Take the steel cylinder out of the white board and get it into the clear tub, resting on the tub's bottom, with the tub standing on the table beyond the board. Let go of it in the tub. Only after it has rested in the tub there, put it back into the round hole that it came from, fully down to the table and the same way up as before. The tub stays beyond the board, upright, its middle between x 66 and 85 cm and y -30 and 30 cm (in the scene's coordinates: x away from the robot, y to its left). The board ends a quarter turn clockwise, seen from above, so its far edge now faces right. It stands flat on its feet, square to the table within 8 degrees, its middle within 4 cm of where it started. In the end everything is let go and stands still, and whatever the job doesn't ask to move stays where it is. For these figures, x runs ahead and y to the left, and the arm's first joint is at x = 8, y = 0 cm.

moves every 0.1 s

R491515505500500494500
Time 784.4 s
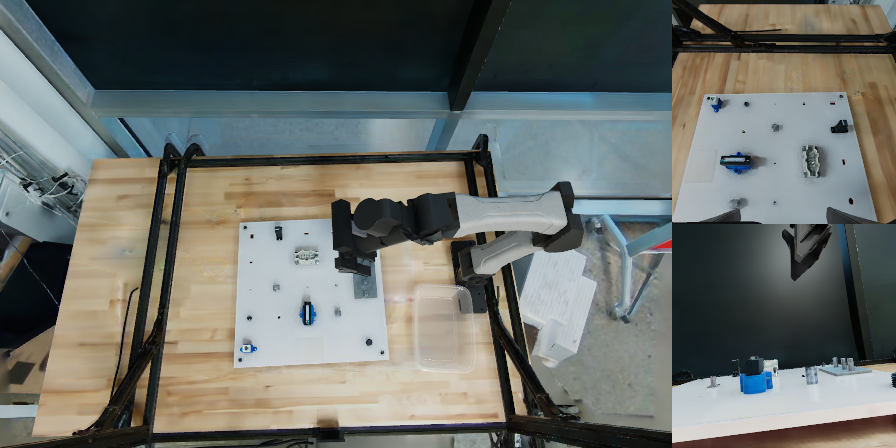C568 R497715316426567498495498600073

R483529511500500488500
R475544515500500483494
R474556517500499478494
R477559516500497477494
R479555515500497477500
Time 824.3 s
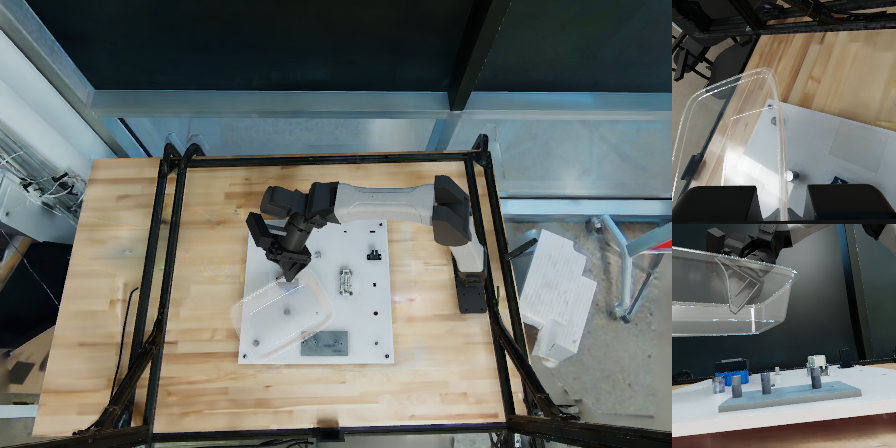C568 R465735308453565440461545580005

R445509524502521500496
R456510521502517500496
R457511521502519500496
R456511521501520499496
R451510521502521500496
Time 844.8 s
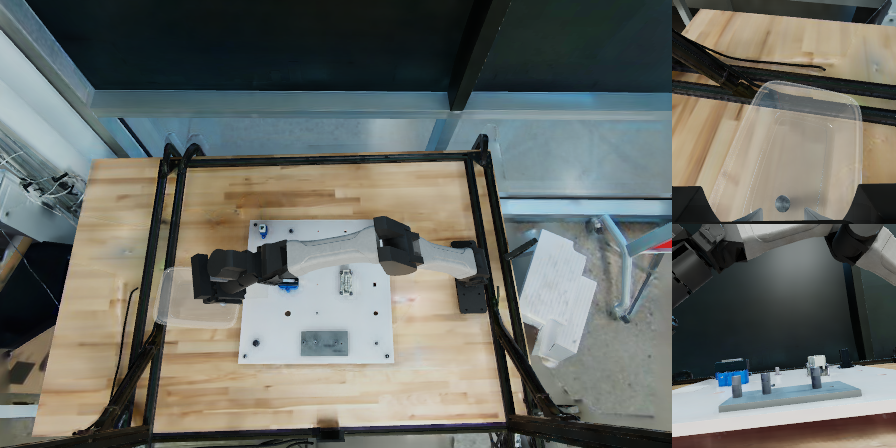C568 R423752302425564485479499598035

R508490500
R508490500
R505489500
R502490500
R500494500
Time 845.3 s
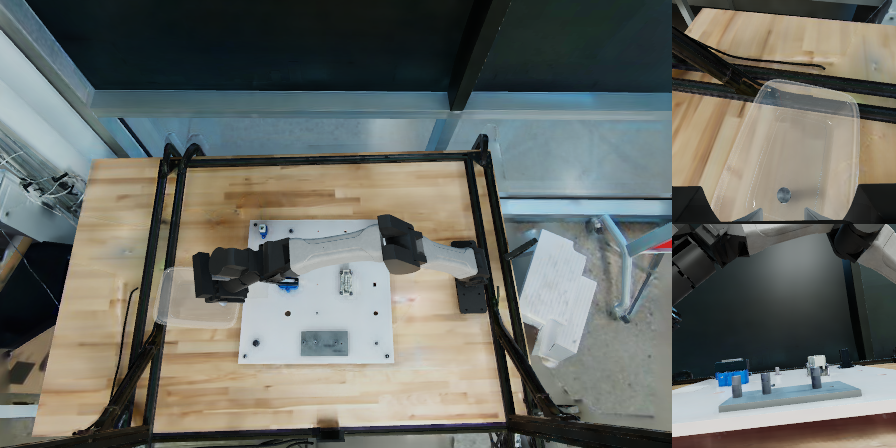C568 R425749302426565485479499598035

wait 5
R498501500499501500500
R498501500
R498500500
R498500500
R498500500
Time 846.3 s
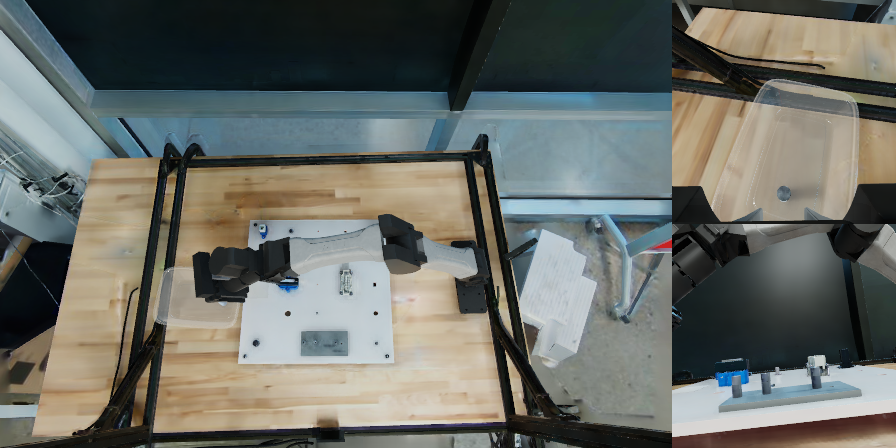C568 R425749302426565485479499598035

R498501500
R499503500
R500505500
R500505499
R500505499
R500505499
R500505499
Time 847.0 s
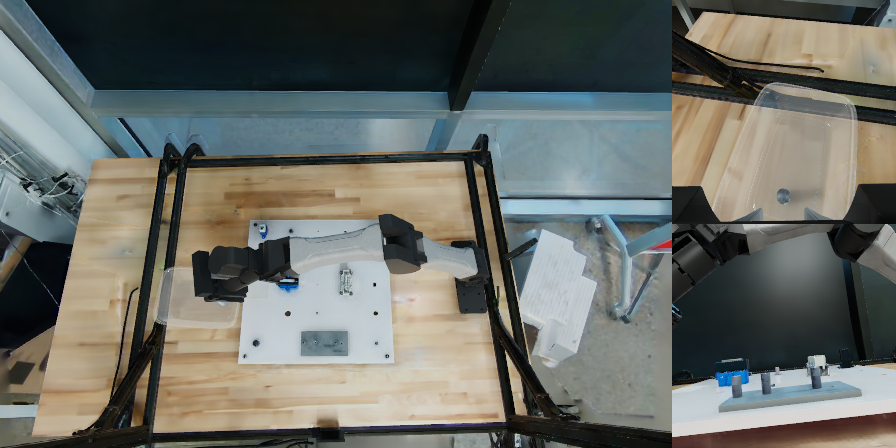C568 R425748302425565485479499598035

R500505500
R500505500
R500505500
R500504500
R496516499
R493525498
R490531498
R491525498
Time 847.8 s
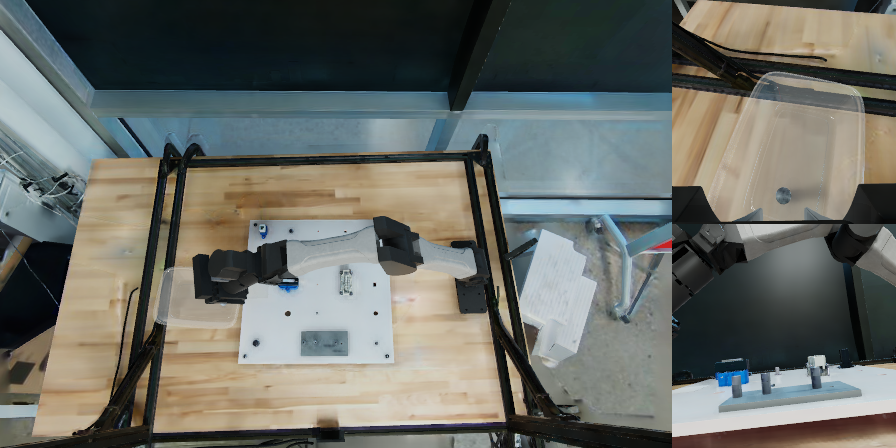C568 R424755302428567485480500598035

R490518498
R488508497500500505500
R487505497500500506500
R488507497500499505500
R491511497500499503500
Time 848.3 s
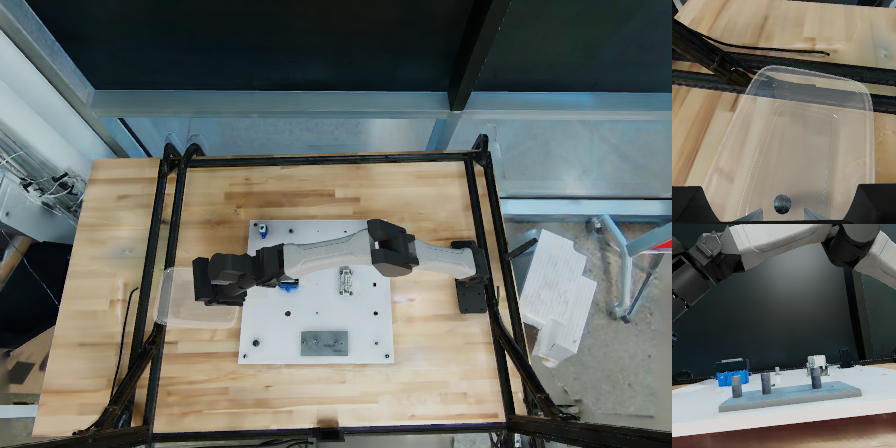C568 R422759302427566485480500598035

R492514497
R492513497
R491510497
R491504497500500504500
R491498497500500505500
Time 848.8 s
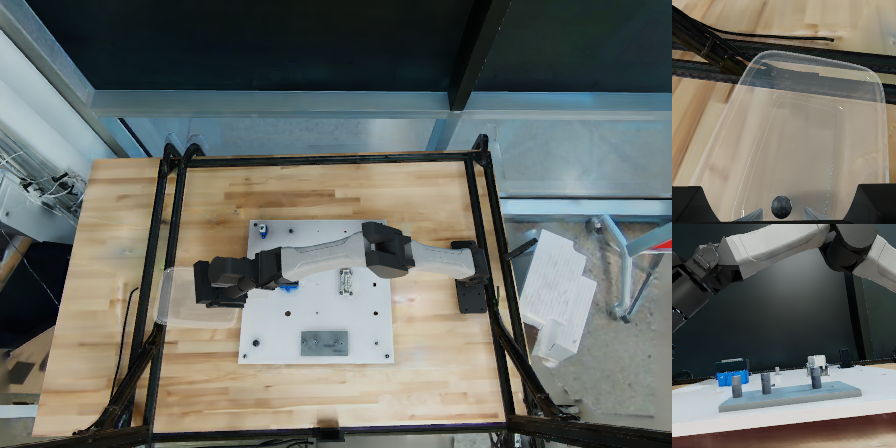C568 R422764302428568485480500598035

R492497497500499504500
R494498497500499503500
R494499497500499503500
R495499497
R495500497
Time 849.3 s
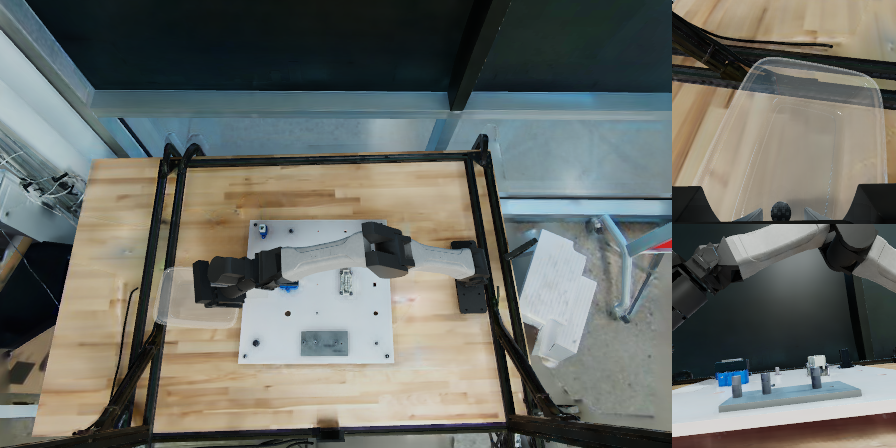C568 R421763302426566485480500598035

R496500498
R498501498
hold
hold
hold
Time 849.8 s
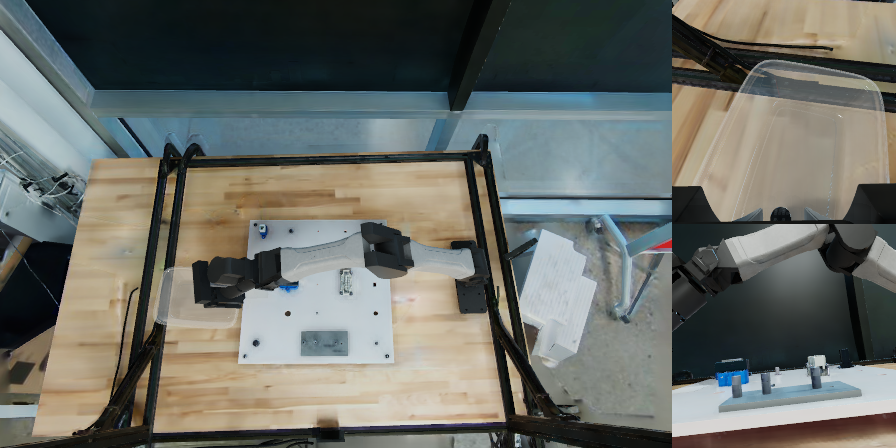C568 R420764302426565485480500598035

hold
hold
R500499500500500500464
R500499500500500500464
R500499500500500500479
R500499501500501500487
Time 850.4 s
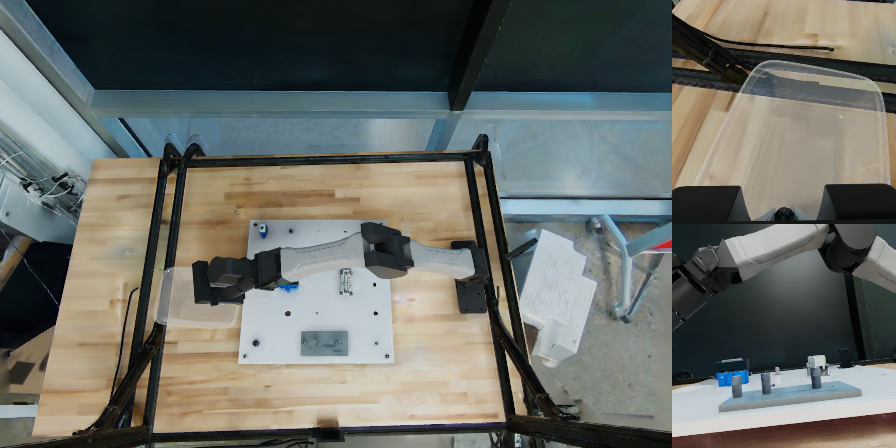C568 R420764302426565484480500598013

R500499501500501500487
R500499501500500500487
R502483501
R503468500
R504453500
R506443500
R510442501
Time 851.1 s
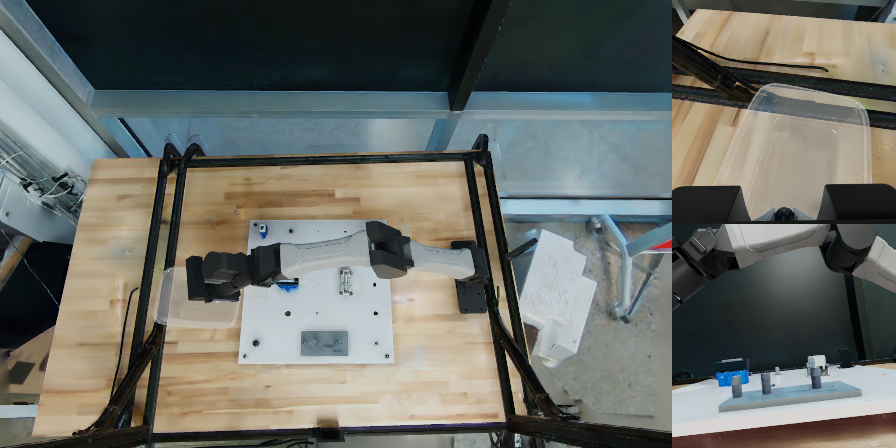C568 R419753301424563484480500598013

R516445501
R523452501500501497490
R528454501500500497490
R539455502
R547453502
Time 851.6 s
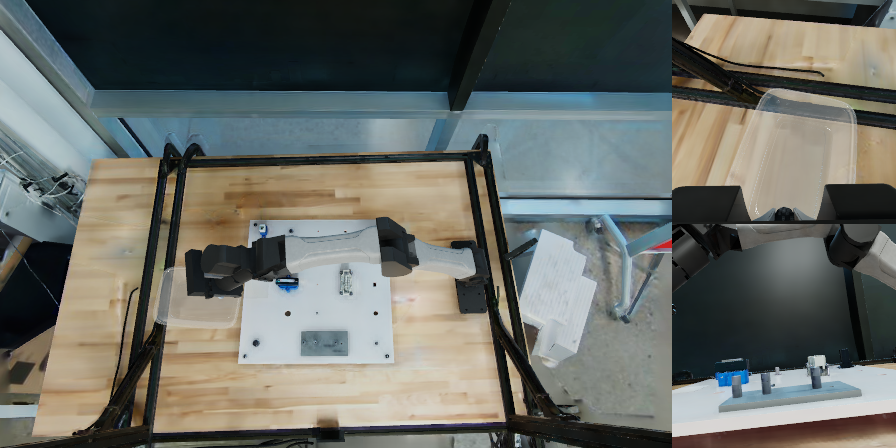C568 R426745302428568485480500598013

R553456500
R547458497500501505490
R532464495500501507490
R529475488501501503490
R531485482502501498490
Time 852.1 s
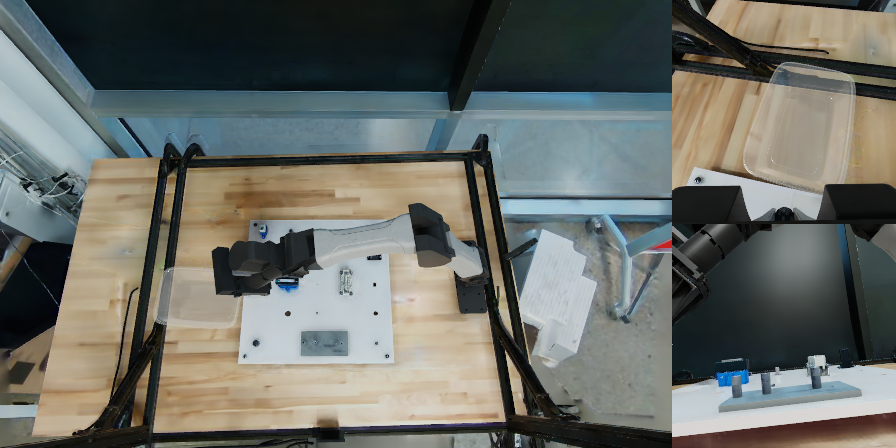C568 R441739300431570484478501597013

R539493480502502493490
R543503484503503491490
R546510490503504490490
R544513497504504490490
R534506502503505493490
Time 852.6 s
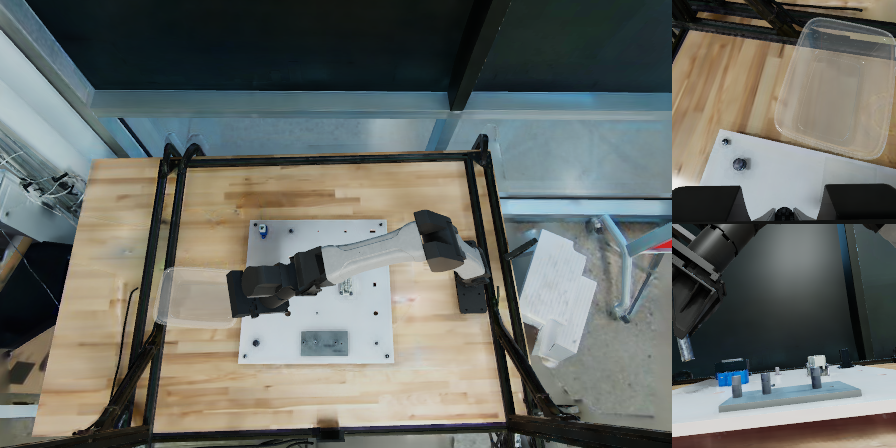C568 R453747292440579484476502597013

R526504504503505496490
R521501505502504499490
R518500505502504500490
R513497504502503502490
R508492502501503504490
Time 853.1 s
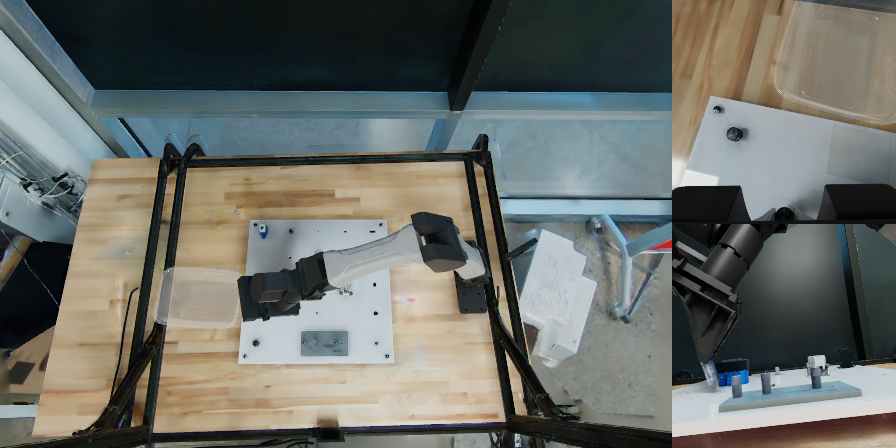C568 R460756293447584486477502597013

R506489502501503505490
R506488502501503505490
R506488502501503505490
R506487502501503505490
R507489502501503505490
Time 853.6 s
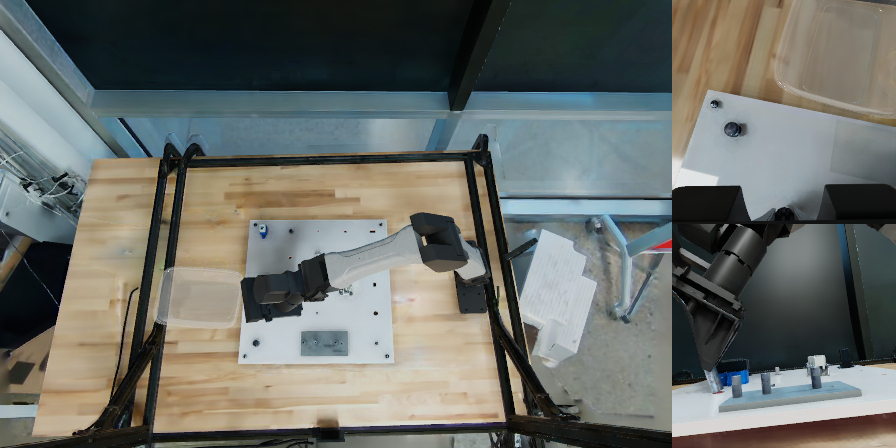C568 R461758293447584486477502597013

R507489502501503504490
R506489502501503503490
R506489502501503503490
R506489502502503503490
R506489502502503503490
R506489502502503503490
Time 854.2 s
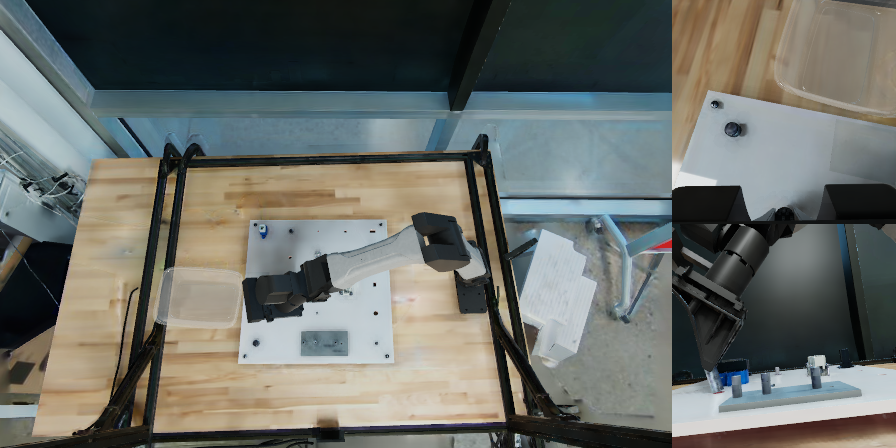C568 R461758293446583487477501597013

R506489502501503502490
R502488502500502502490
R499490502
R500495501
hold
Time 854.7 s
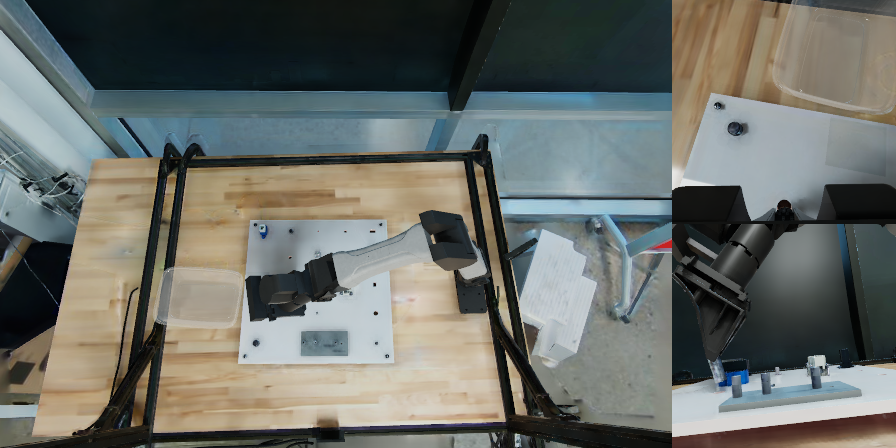C568 R462755293444582488479500598013

R501502501
hold
R500502501
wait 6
R502507500
R503513500
R503516500
R503517500
R500514499
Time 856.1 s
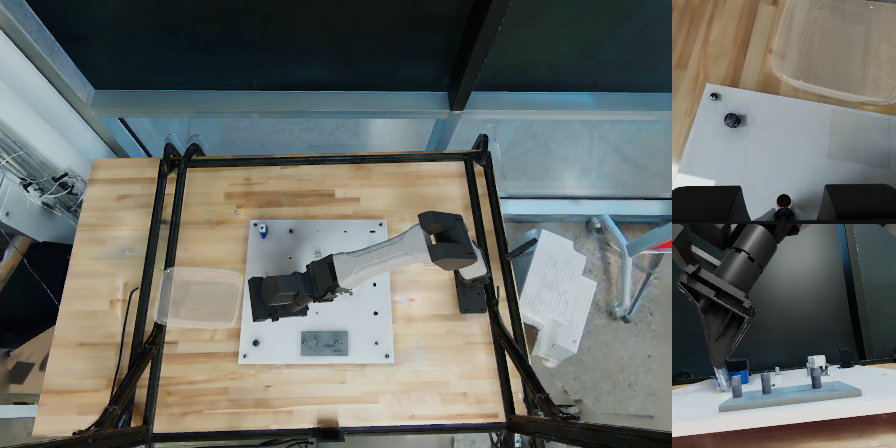C568 R464757293445583488480500598013

R497512498
R496511498
R496511499
R496511499
R496512499
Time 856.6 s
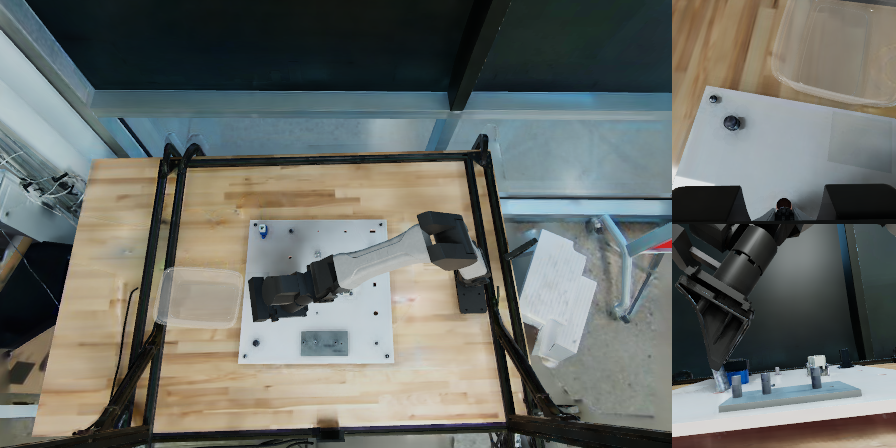C568 R463758293444582488480500598013

R497513499
R497513499
R497513498
R498513499
R498513499500500501490
R499513499500500502490
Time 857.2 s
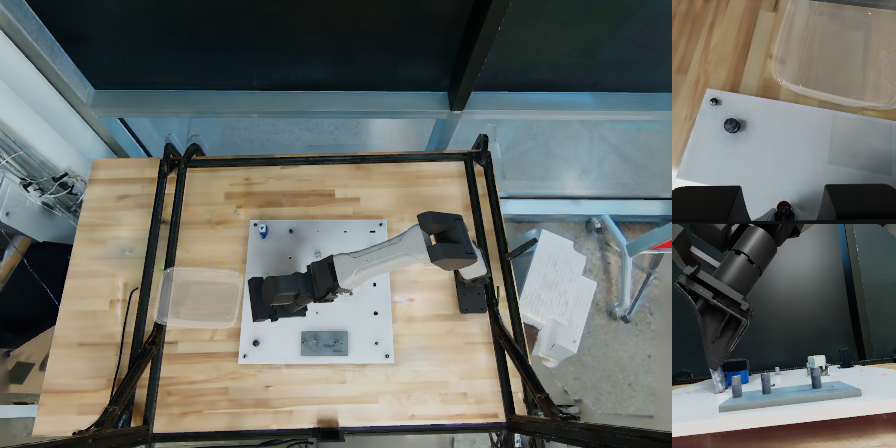C568 R462758293442581488480500598013

R501513500499500503490
R504511501500500504490
R506507502500500504490
R507506502500500505490
R507505503500500505490
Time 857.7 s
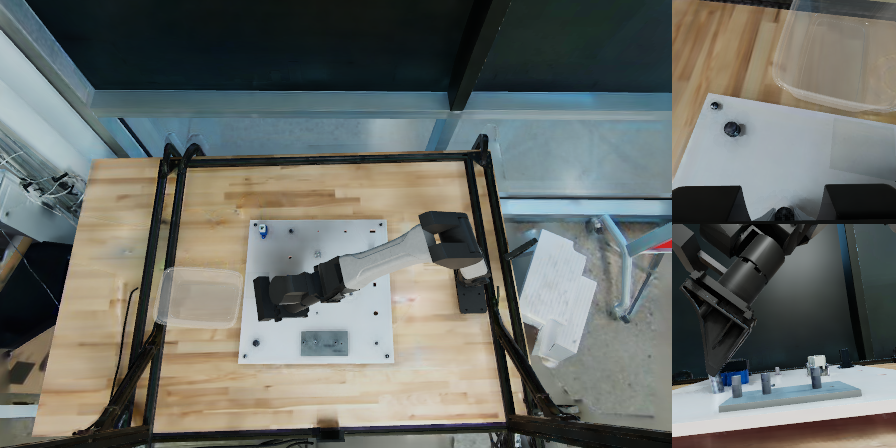C568 R462759293437576487479500598013

R508505503499500505490
R507505503499500505490
R507504502500500505490
R507503501500500504490
R507502501500500504490
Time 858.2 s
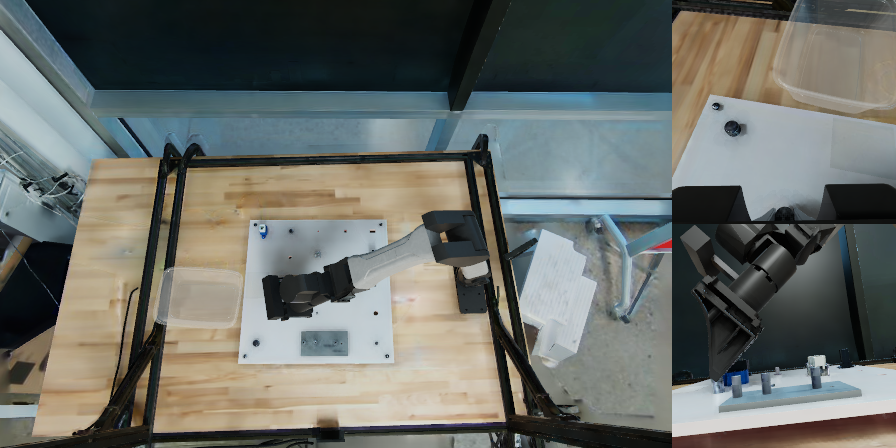C568 R463761293430570485479500598013

R505500503500500503490
R505497502500500503490
R504494502
R504493501
R504492502
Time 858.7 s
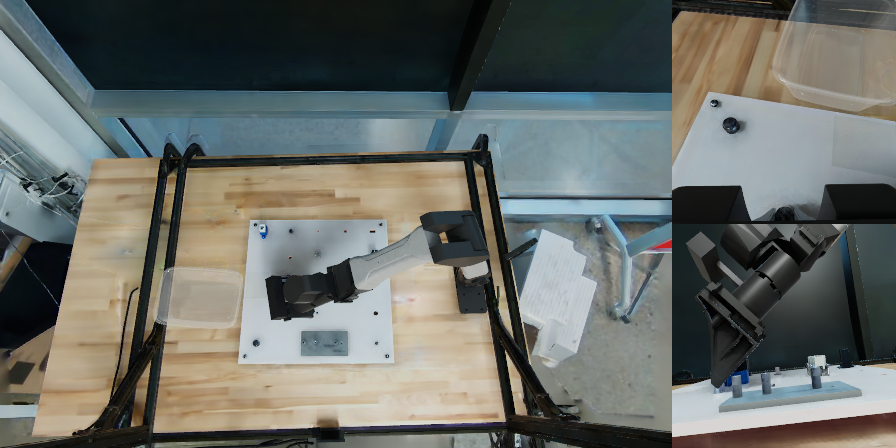C568 R463763293429568485479500598013

R504492502
R504492502
R504494501
R504497501
R503502501
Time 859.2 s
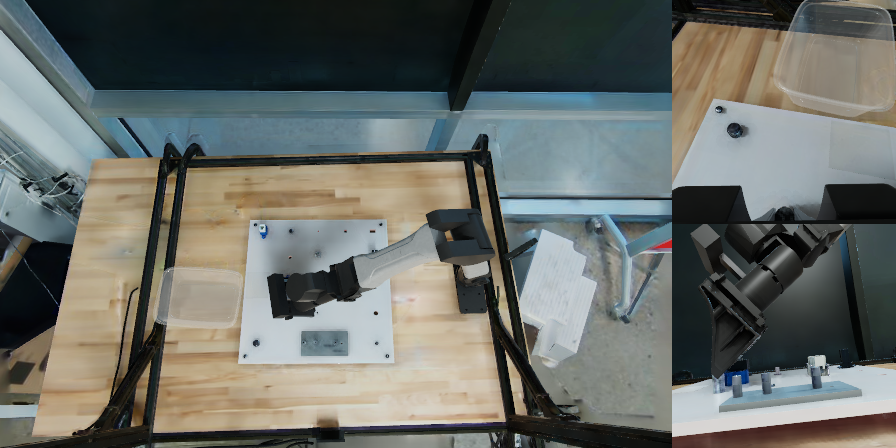C568 R463760293427566484479500598013

R503505502
R503505501
R503505501
R503505501
R503505502
R503505501
R503505501
R503504501
R502508501
R502512501
R501514500
R501517500
R500518500
R500519501
R500519501
R500519501
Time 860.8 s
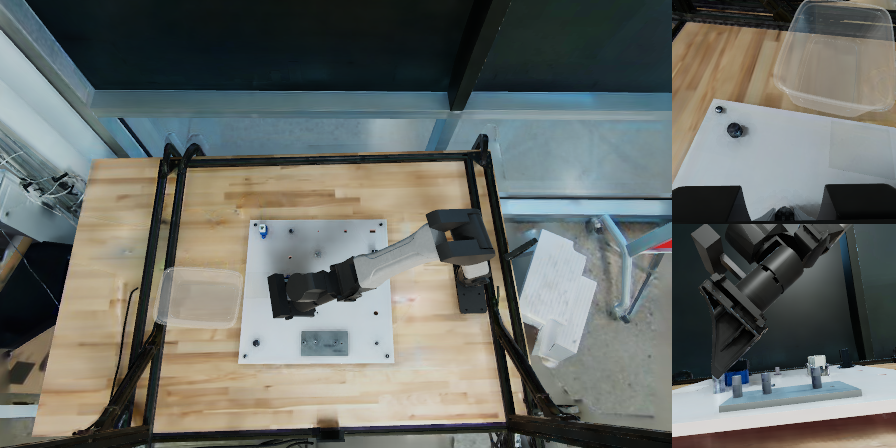C568 R463760293427566484479500598013

R500519500
R500519500
R500516500
R500509500
R500503500
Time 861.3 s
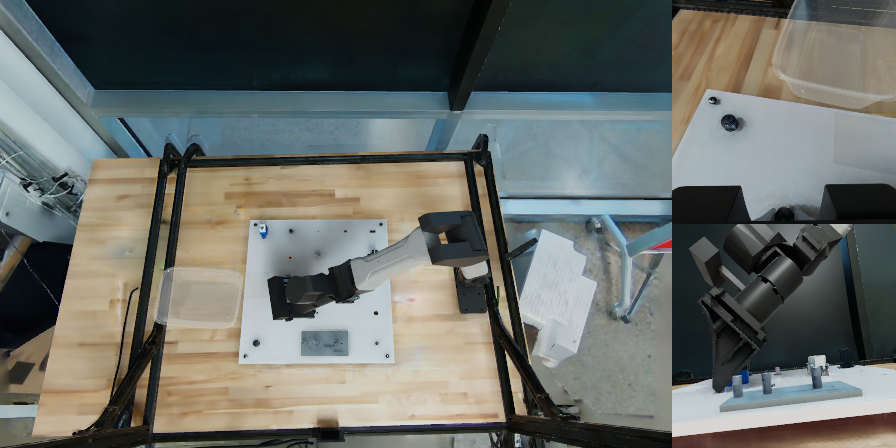C568 R463765293428568485479500598013

hold
hold
R500498501500500501514
R500496501500500501513
R500491501500500501527
R499486499500500501514
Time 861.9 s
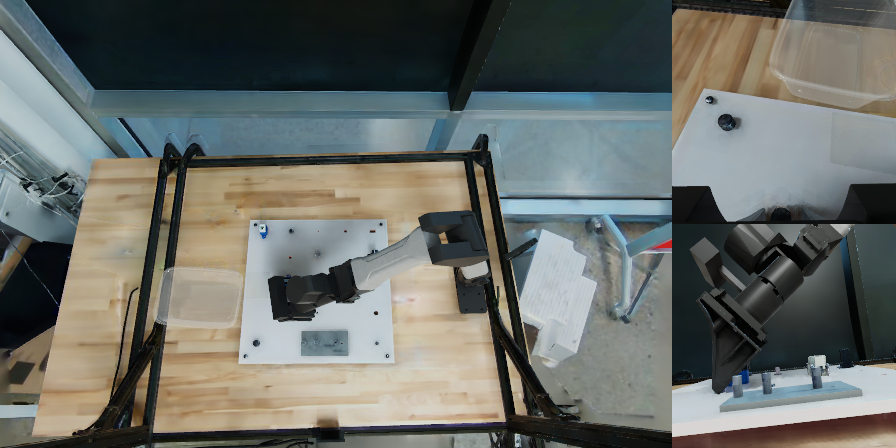C568 R463765294428568487481499598036

R501477498499499500521
R502468495498498500511
R507457495498498501519
R509445494497497503511
R512436494496497506517
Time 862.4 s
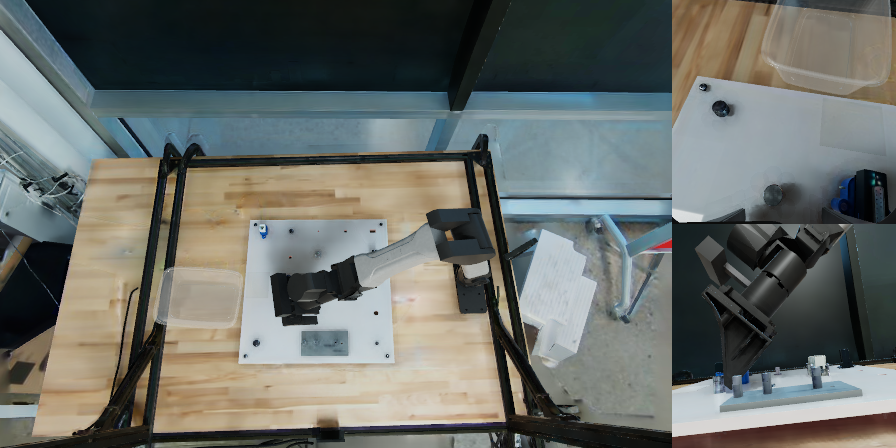C568 R468762296432572489482497598066

R512431495495497509509
R505442494495498510506
R501458493496498508500
R500475493496498505500
R500482492497497504500
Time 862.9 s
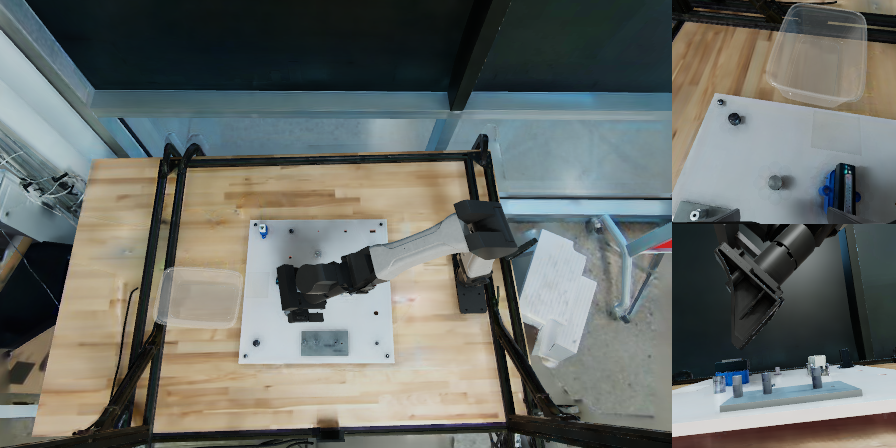C568 R471751297429569489482498598074

R498480492496497505500
R497479492496497505500
R496478492497498506500
R496480493497498505500
R496485494497499504500
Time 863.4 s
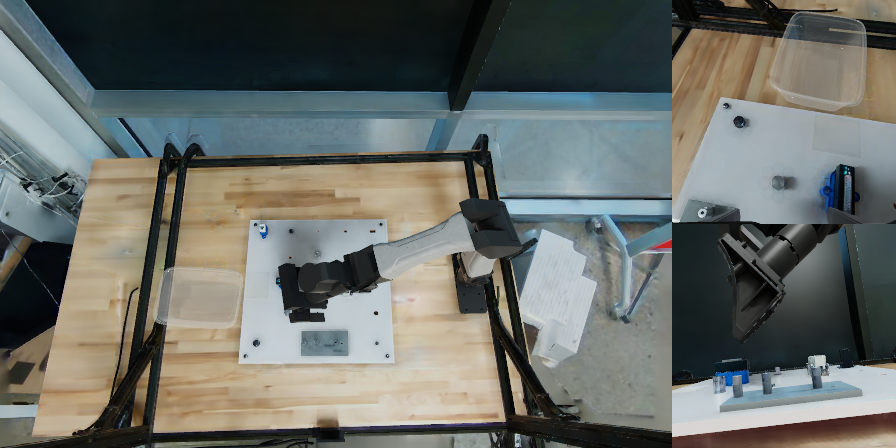C568 R471748296427567487481498598074

R496491496498499503500
R496495497
R496496498
R496496499
R496496499
R496496500
R496496500
R496496499
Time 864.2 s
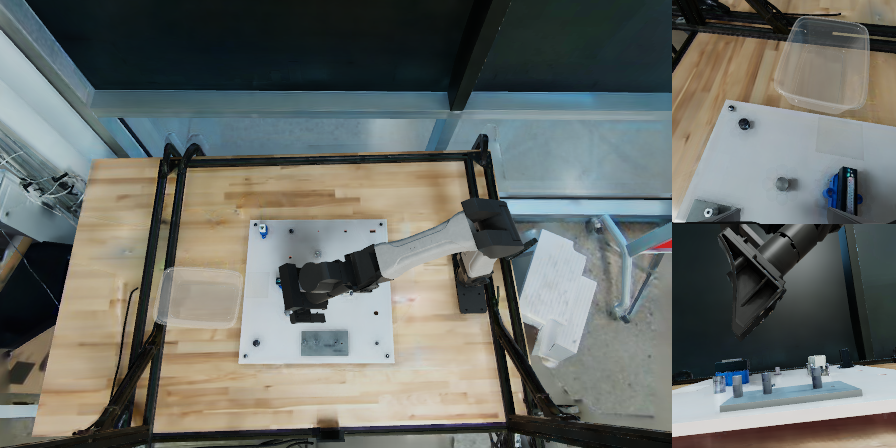C568 R471747295427567485480499598074

R496496500
R497497500
R497497500
R498499500
hold
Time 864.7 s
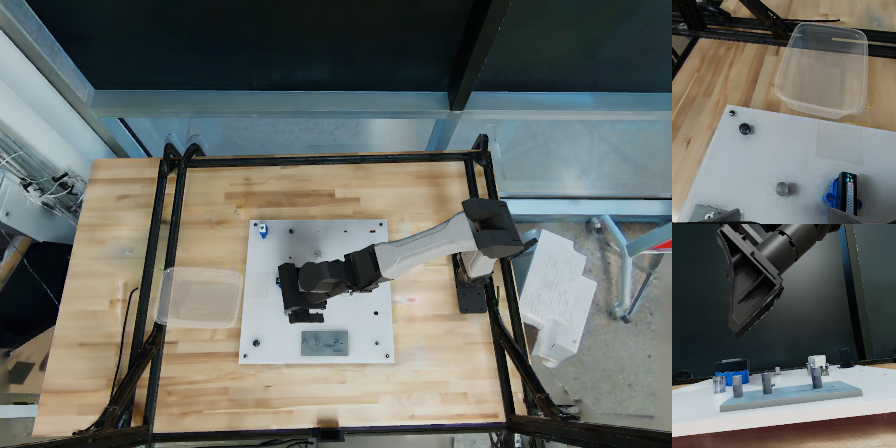C568 R470746295426565485480499598074

hold
hold
hold
hold
hold
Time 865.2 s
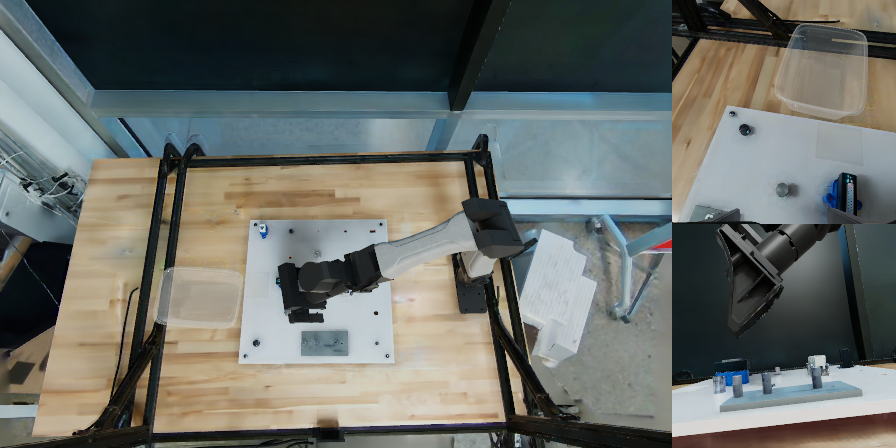C568 R470746295426565485480499598074

hold
hold
hold
hold
hold
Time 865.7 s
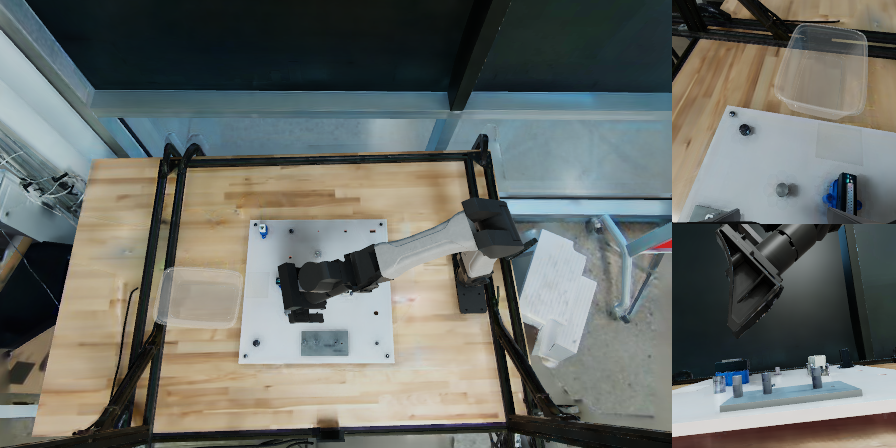C568 R470746295426565485480499598074

hold
hold
hold
hold
hold
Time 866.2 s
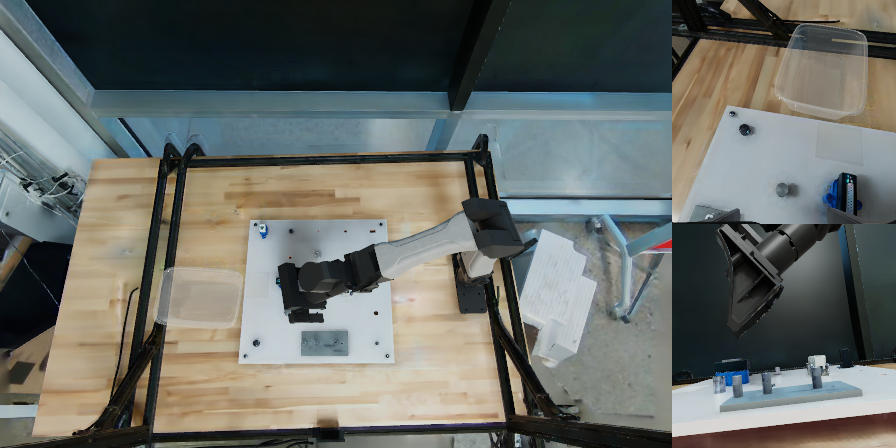C568 R470746295426565485480499598074

done
